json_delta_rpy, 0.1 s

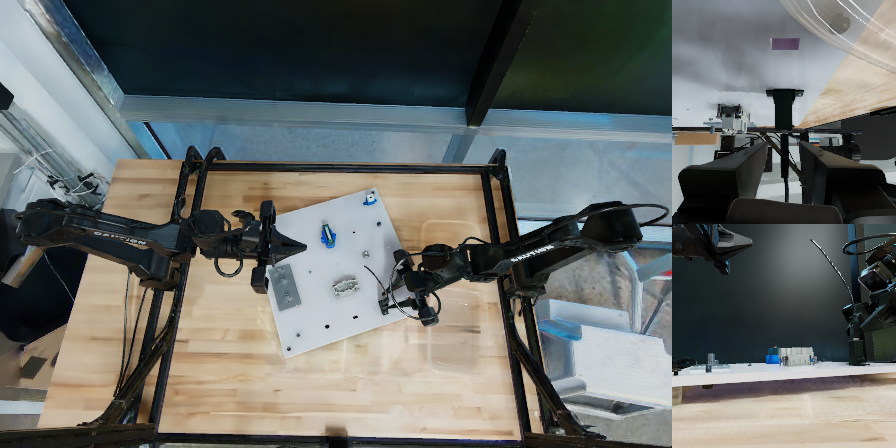R 340 51 90, 80 27 -53, -31 95 1, 30. Camera 467 296 1039, 0 -43 -90, -100 0 0

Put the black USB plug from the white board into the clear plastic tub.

{"arm": {"position": {"x": 1.5, "y": 0.8, "z": -1.2}, "grip": 0.37}}
